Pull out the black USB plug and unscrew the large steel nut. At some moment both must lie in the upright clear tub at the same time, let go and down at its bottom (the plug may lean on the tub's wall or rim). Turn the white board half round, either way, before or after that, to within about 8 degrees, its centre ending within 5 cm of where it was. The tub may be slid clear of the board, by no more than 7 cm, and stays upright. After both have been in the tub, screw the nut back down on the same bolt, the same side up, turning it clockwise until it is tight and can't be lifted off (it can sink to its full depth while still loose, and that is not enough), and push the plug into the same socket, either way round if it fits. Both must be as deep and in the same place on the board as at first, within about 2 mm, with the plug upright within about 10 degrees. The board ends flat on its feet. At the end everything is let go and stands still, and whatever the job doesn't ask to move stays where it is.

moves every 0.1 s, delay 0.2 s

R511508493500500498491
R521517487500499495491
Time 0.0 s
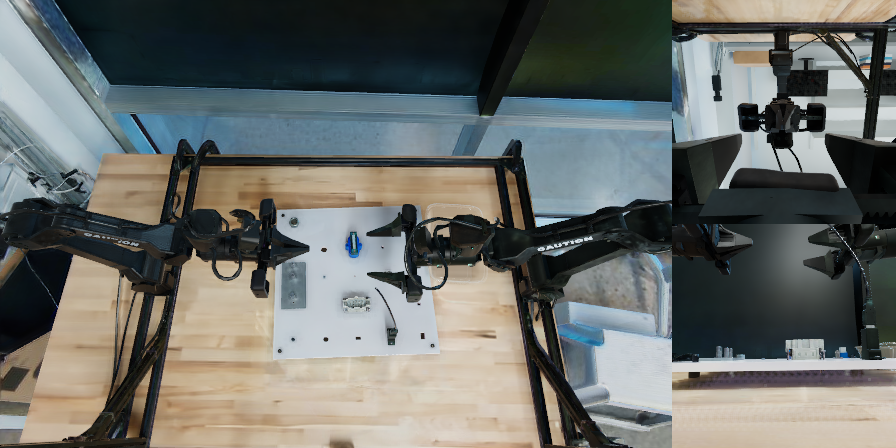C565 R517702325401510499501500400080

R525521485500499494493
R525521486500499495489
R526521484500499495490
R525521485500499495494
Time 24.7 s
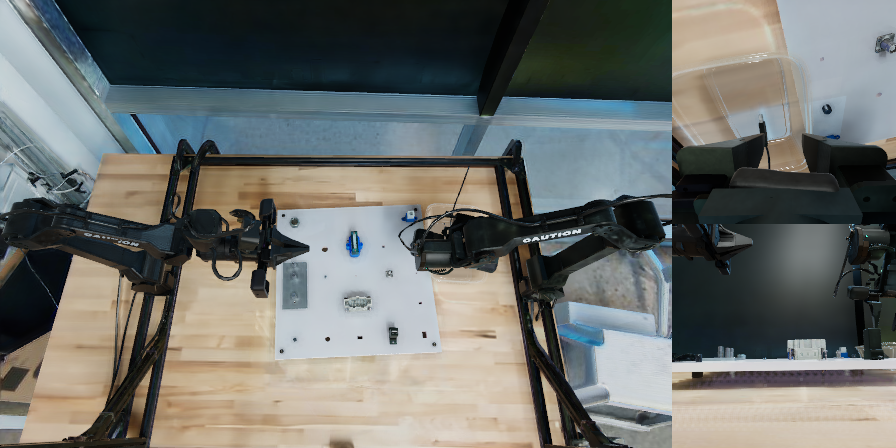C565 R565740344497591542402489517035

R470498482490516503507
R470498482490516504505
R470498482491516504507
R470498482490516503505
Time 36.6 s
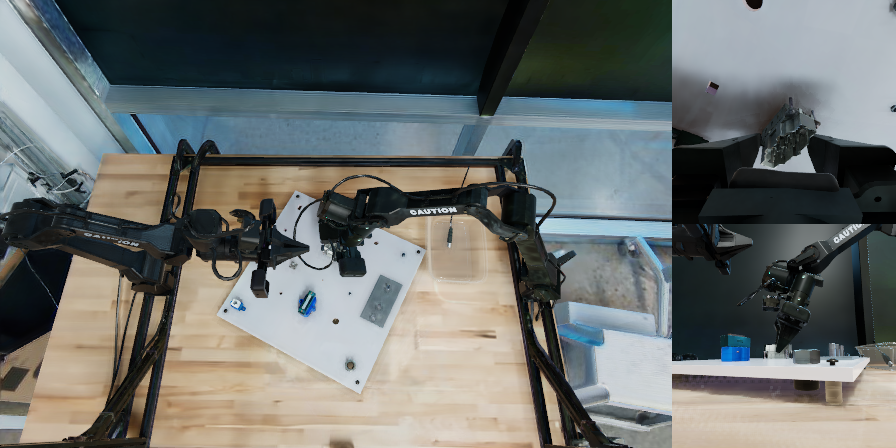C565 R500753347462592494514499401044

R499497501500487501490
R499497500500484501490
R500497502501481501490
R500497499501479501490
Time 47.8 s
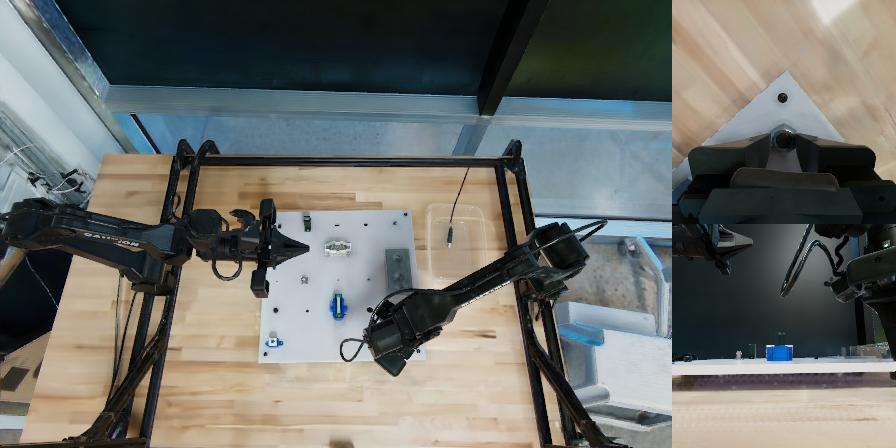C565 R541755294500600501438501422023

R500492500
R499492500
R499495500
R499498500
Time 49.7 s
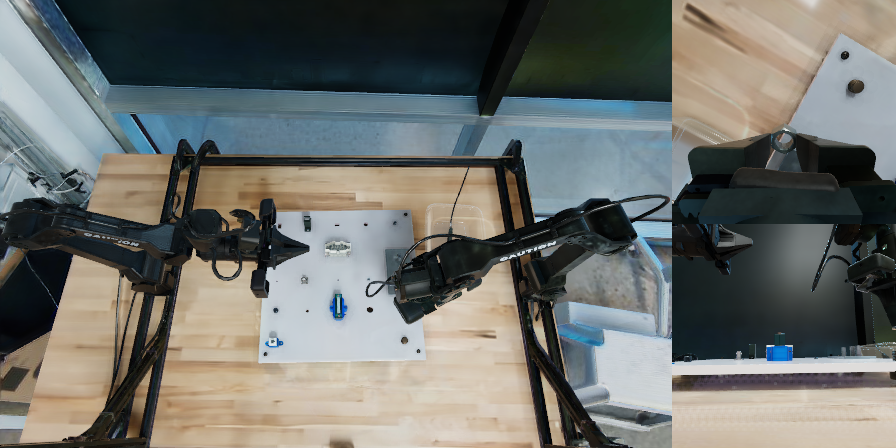C565 R556743314500600501412500453023

R517500522500512500490
R519500526500514500490
R516500523500513499490
R516500523500512500490
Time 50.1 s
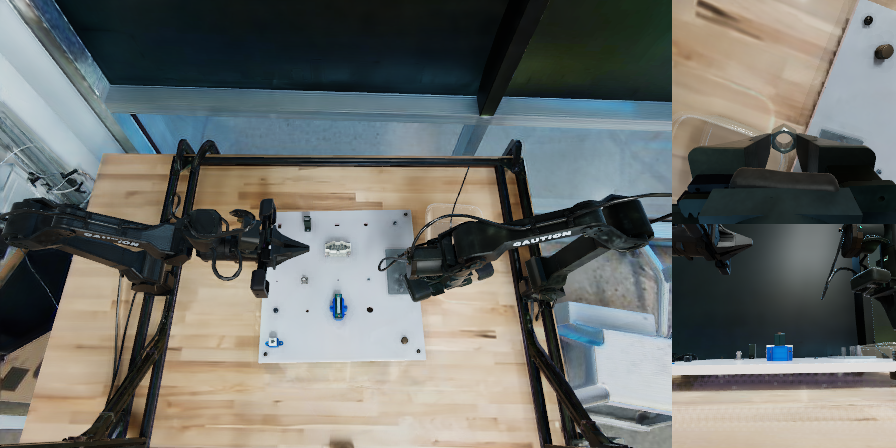C565 R562743324500600501405500469023

R519500526500514500490
R517501523500512500490
R515504521500513500490
R517508524500516500490
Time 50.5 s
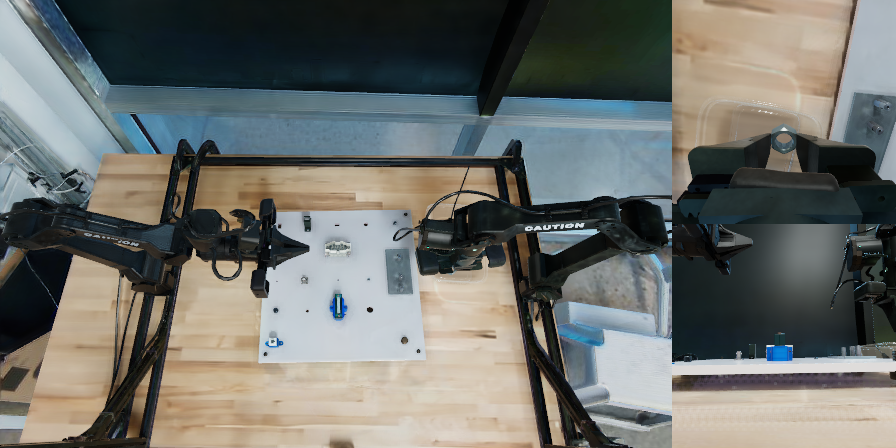C565 R569743334500600501401500488023

R513520519500511500490
R506525509500503500490
R502520503
R501516501
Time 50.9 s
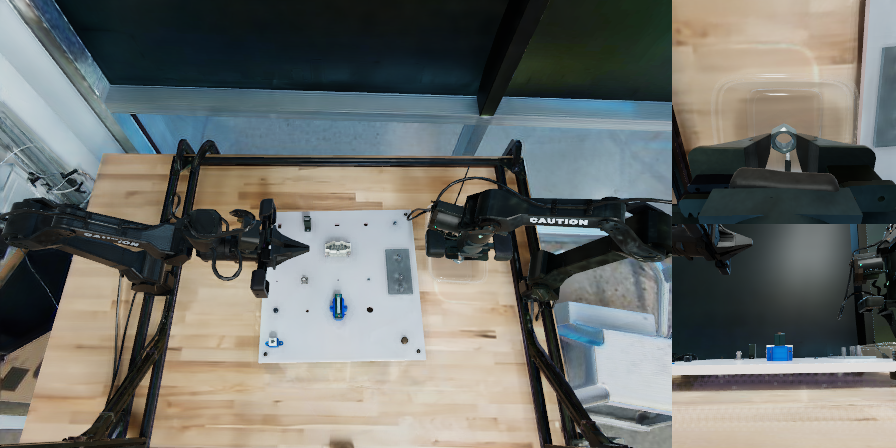C565 R575748341500600501400500504023

R500516501
R500516500
R499512500
R500510500
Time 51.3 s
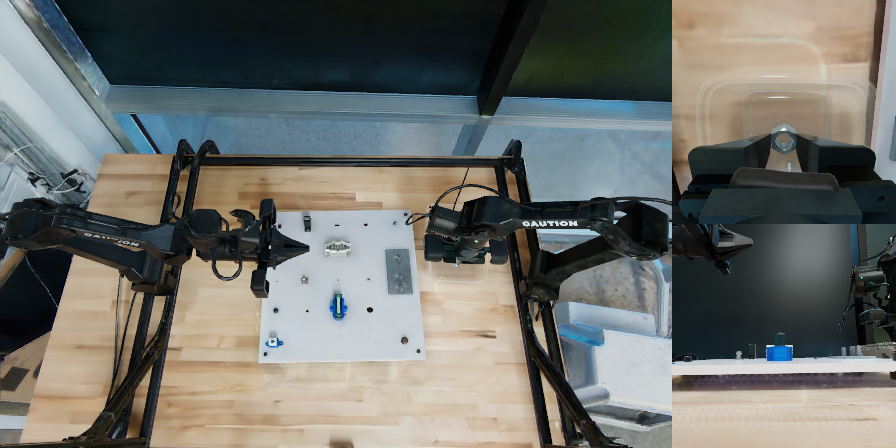C565 R575755342500600501400500504023

R500508500
R500505500
R499504500
R500505500
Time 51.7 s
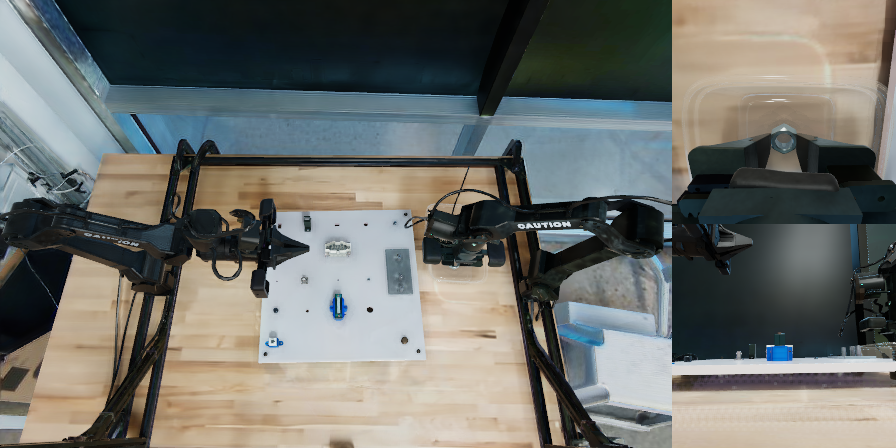C565 R575758342500600501400500503023

R500507500
R500507500
R500503500
hold
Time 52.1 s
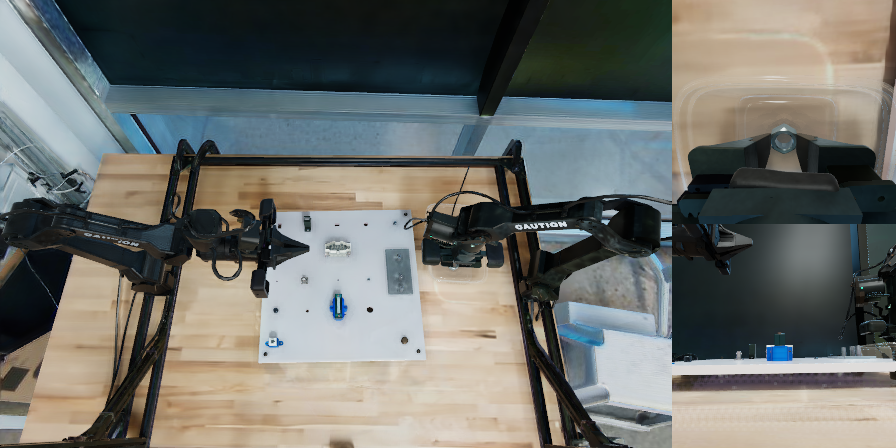C565 R575760342500600501400500503023

R501500500500500500515
R500500500500500500515
R500500500500500500513
hold
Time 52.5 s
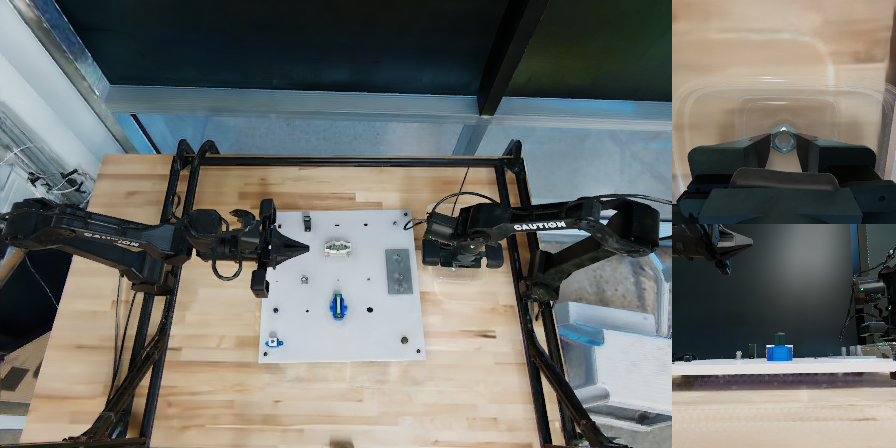C565 R575761342500600501400500503029

hold
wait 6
R500484501
R500468503
R500472515504501500500
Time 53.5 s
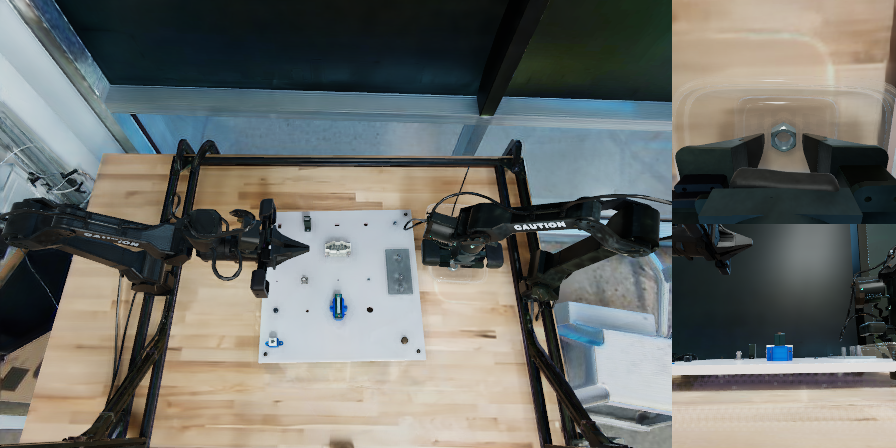C565 R575760342500600501400500503036

R499484523508501499500
R499491521508501499500
R499495517507500499491
R500497516505501500491
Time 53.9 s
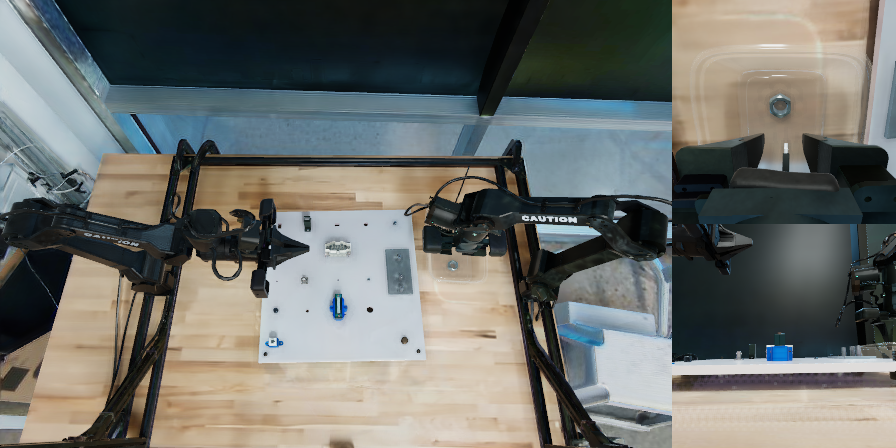C565 R574751348500600507400500504036

R500498514505501500494
R500498511504501500500
R499499509503500499500
R499499507
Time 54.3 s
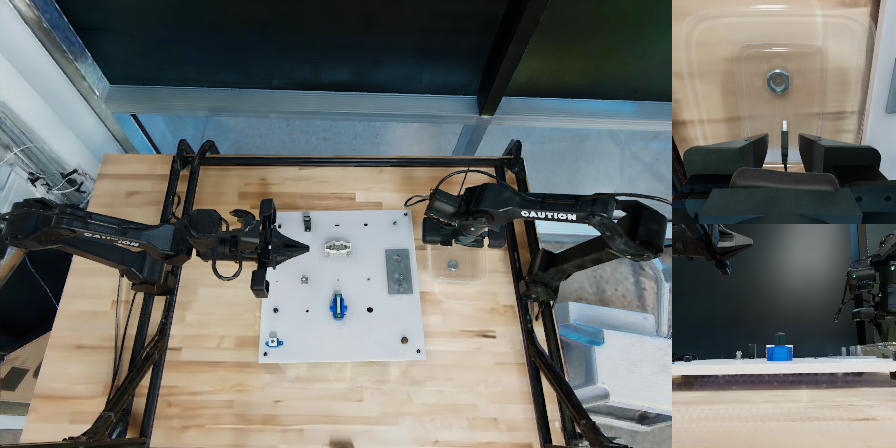C565 R574750353501599514400500505029

R500499507502500500500
R500499507503500500500
R500500506
R500499505502500500500
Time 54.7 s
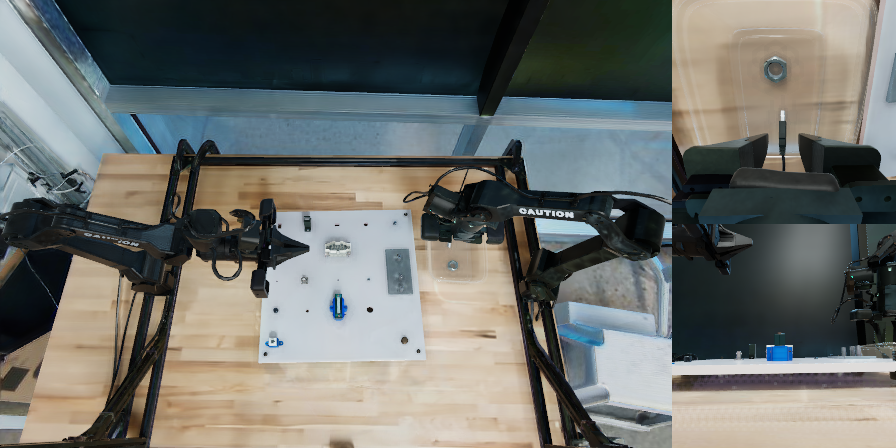C565 R574750356501599517400500505029

R500499503
hold
hold
hold
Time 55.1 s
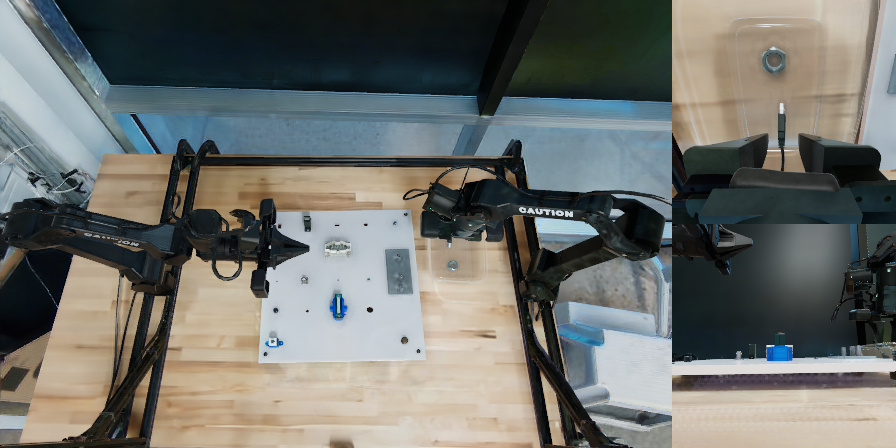C565 R573749358501598519400500505029

R501508501
R501516503
R501518503
R501515503
R501512503
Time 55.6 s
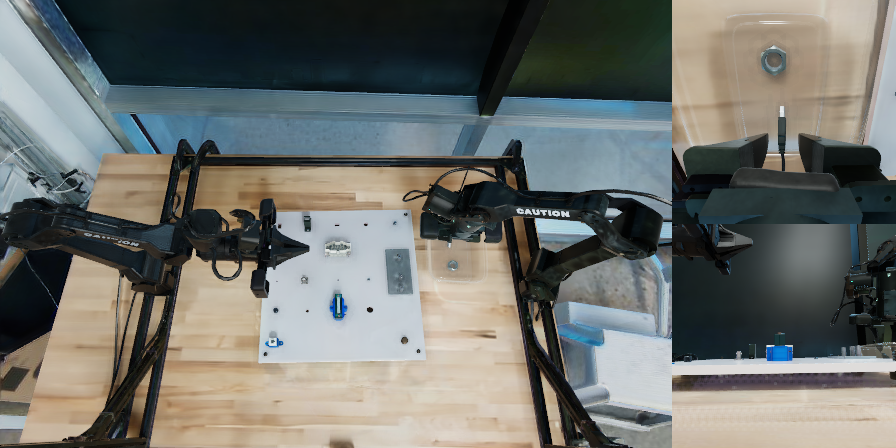C565 R574753359501598519400500505029

R501507502
R501506501
R500506501
R500507501
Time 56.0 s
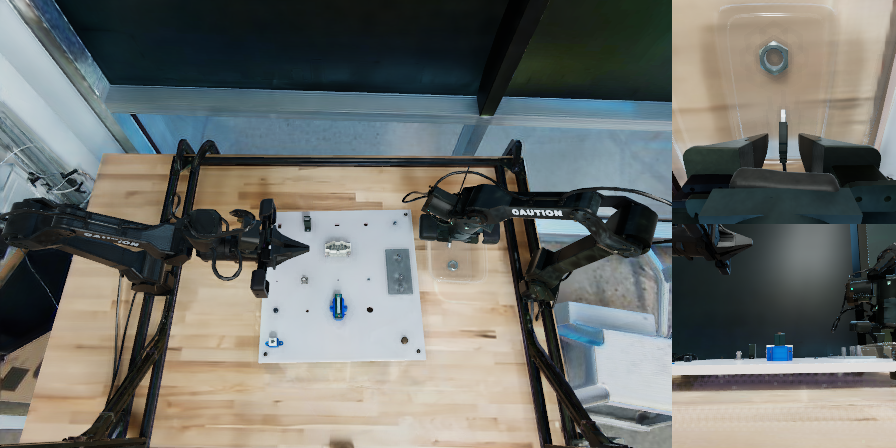C565 R574757360501598519400500505029

R500506501
R500506501
R500506500
R501504500
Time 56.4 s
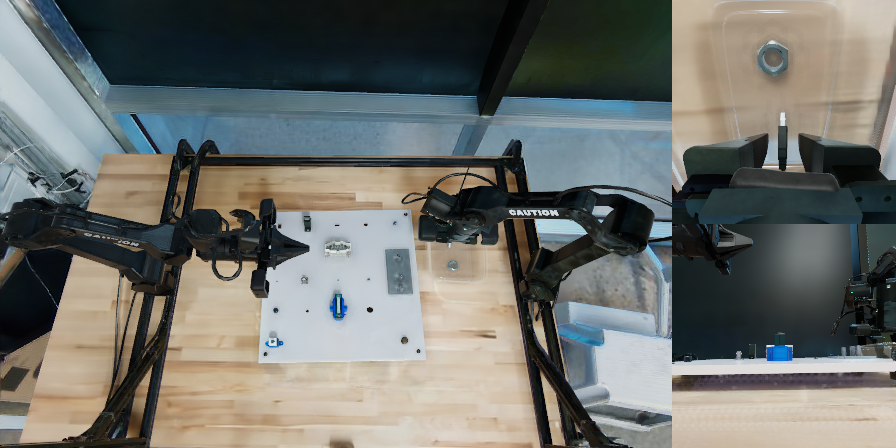C565 R574759360501598519400500505029

R501502500500500499471
R500501500500500499471
R500501500500500500483
R500500500500500500493
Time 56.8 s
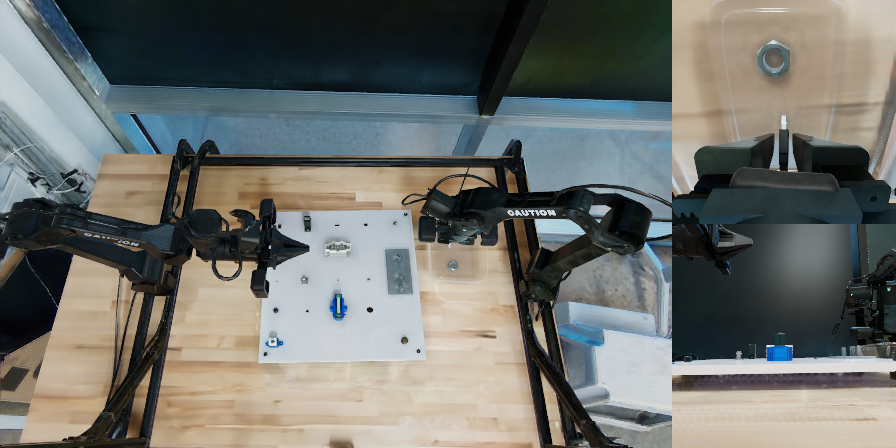C565 R574761360501598519400500505012

R500500500500500500493
R500500500500500500493
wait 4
R500476500502496502493
R500453500504492504493
R494449500506489505493
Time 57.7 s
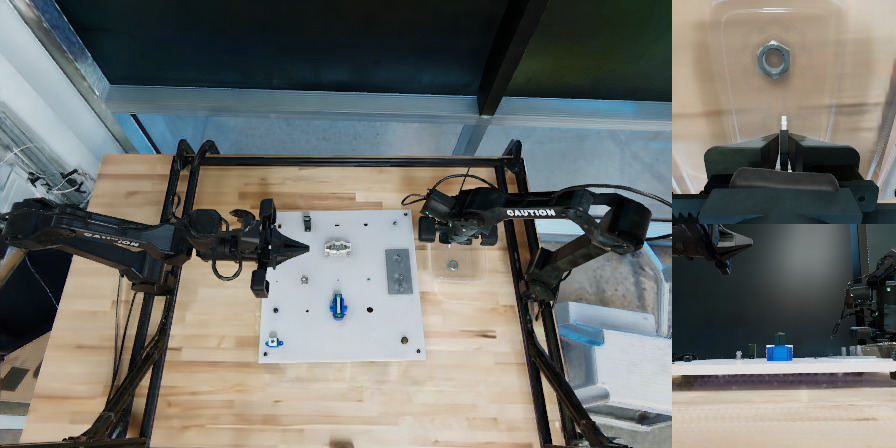C565 R574759360501598519400500505007

R489457501506489505493
R480472503508487507493
R476484503508485507493
R471493503509484507493
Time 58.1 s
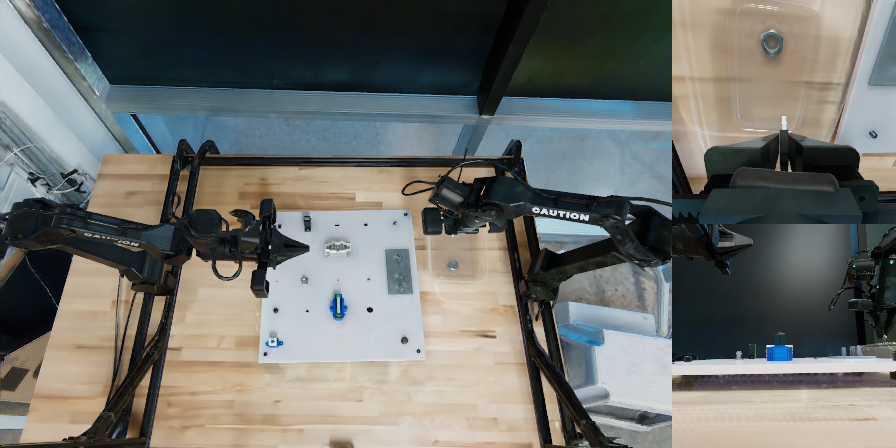C565 R571742361491596526401493490007

R468495504509484508493
R467496504509484508493
R467497504509484507493
R467496503508483508493
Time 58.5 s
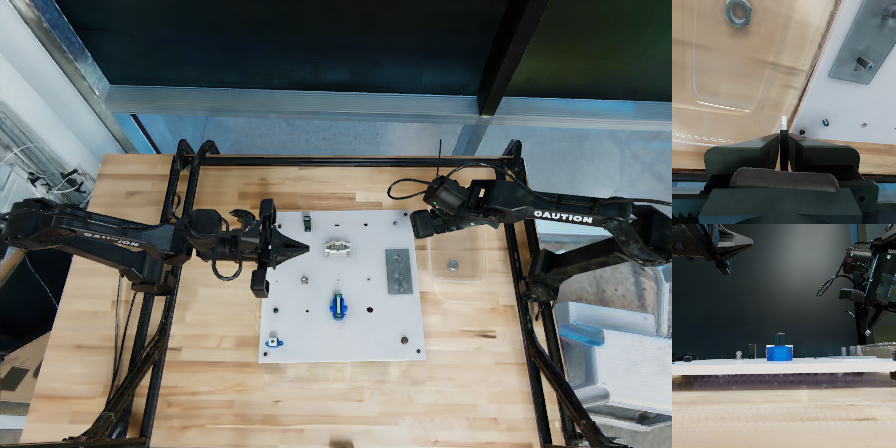C565 R559739362474591533407485467007

R467496504508484508493
R467497504509484507493
R466497503509484507493
R466496503509484508493
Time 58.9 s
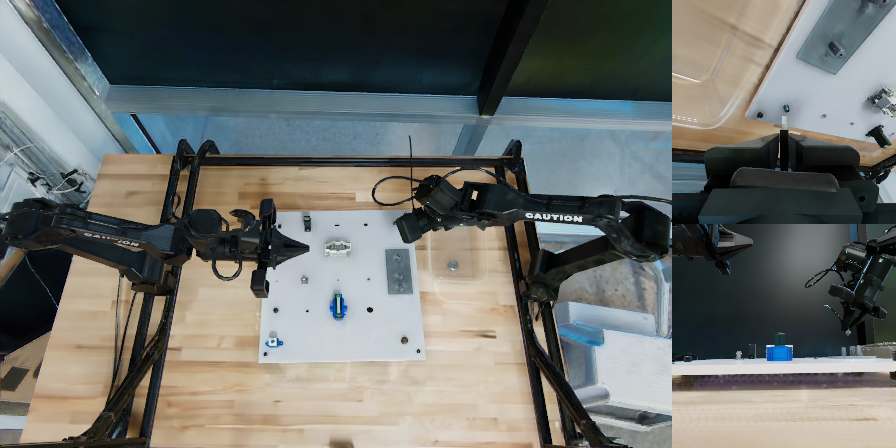C565 R545738364457583535419480445007

R467496503508483508493
R467496503508483508493
R467496503509484508493
R466496502509484508493
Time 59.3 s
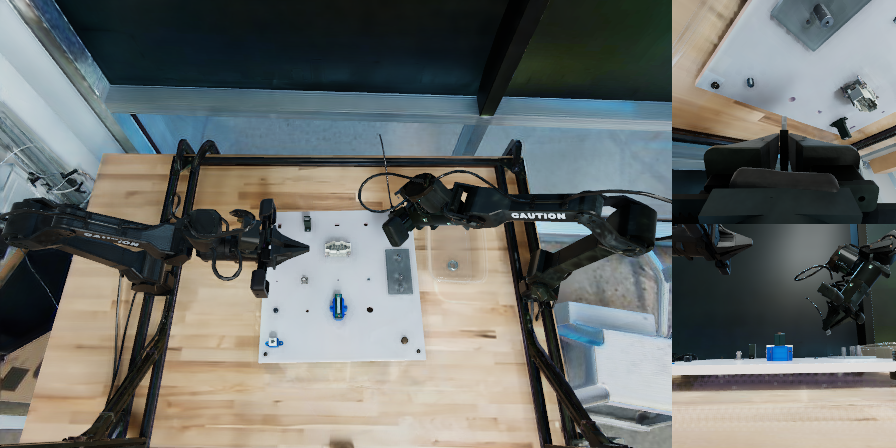C565 R532737365441574532435480426007

R466495503509484508493
R467495503509484508493
R466496503509483508493
R467496503508484507493
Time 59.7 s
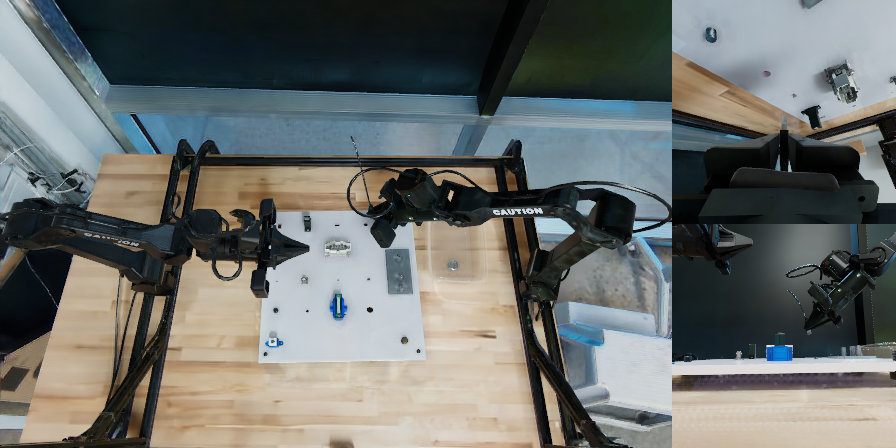C565 R519736366426563524456483412007

R467495503508484508493
R467494502509484508493
R467496502509483508493
R468497502509483508493
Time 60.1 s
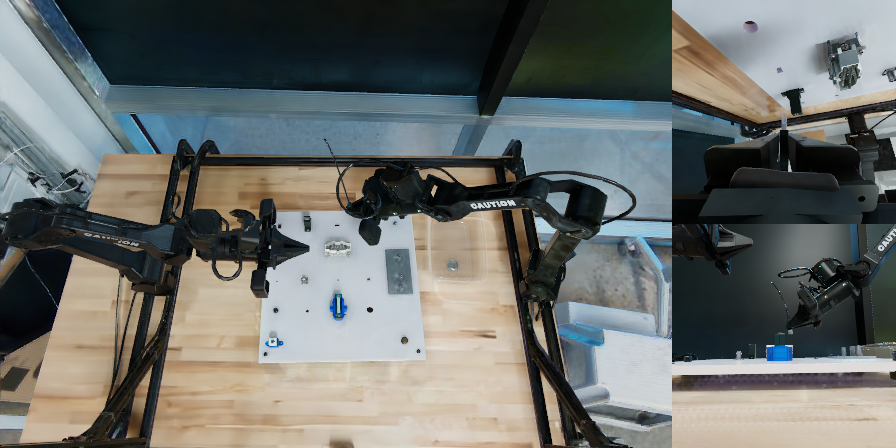C565 R505735367416553513478489403007

R470499501509484508493
R472501500506490505493
R475503499502496502493
R480504498
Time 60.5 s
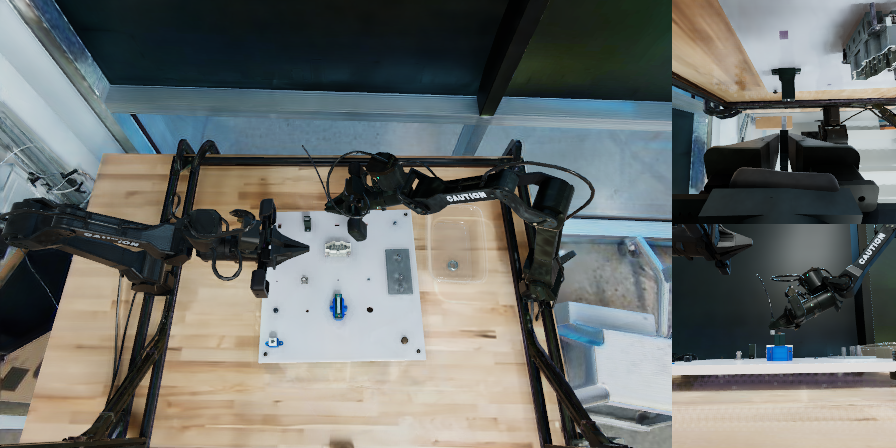C565 R494734368410543500499498400007

R488503500
R491503500
R491504499
R491503499
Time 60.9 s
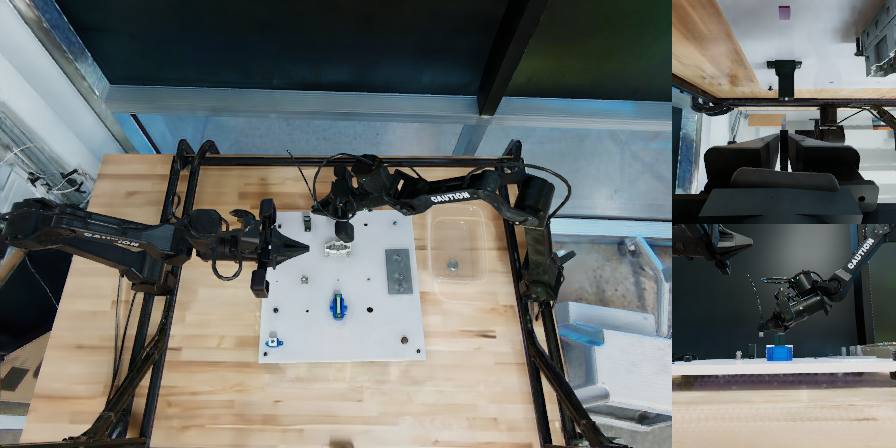C565 R486736367409542497503500400007

R492502499
R493502499
R494503499
R494502499
